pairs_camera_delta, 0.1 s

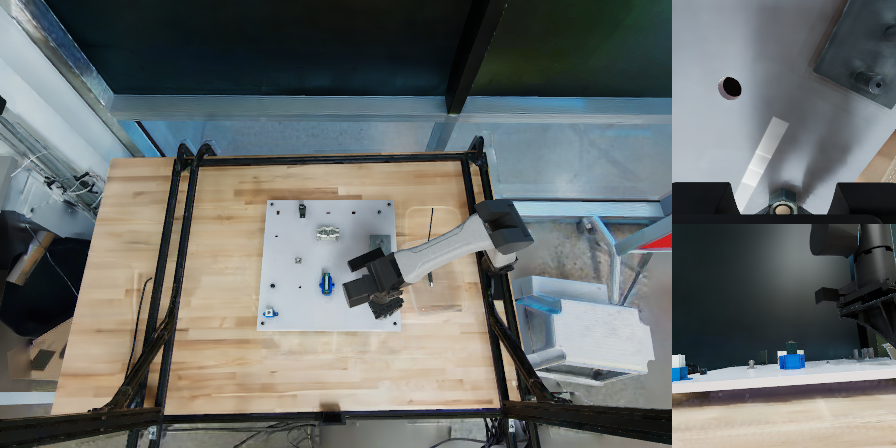R 128 240 1018, 0 40 92, 91 -38 17, 20. Camera 1078, -1 -39 -92

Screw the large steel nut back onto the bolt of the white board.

position x=+1 y=-3 z=+1 rotation rx=+0.5 ry=+0.3 rz=-0.3 grip=-20
